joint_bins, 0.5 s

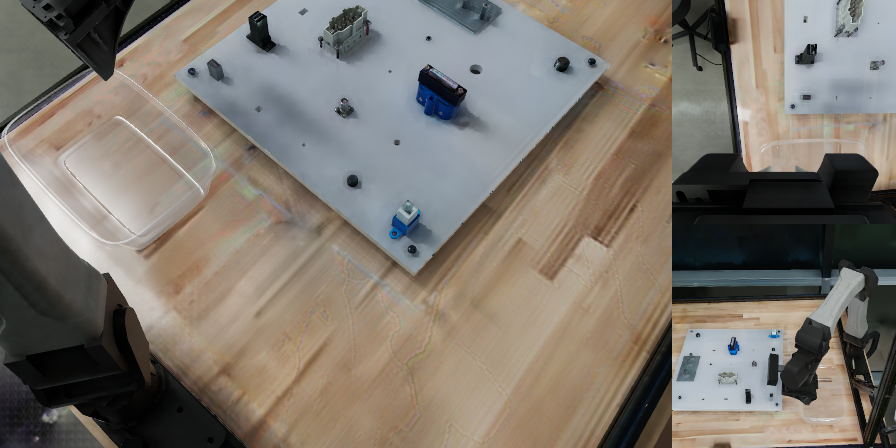R joints 52 103 83 -65 12 54, 203 258 107, 22 -6 -97, -5 -100 5, 37. Camera 58 -207 535, 34 30 -89, 65 -76 0

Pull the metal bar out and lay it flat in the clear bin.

113 105 87 183 158 102 125
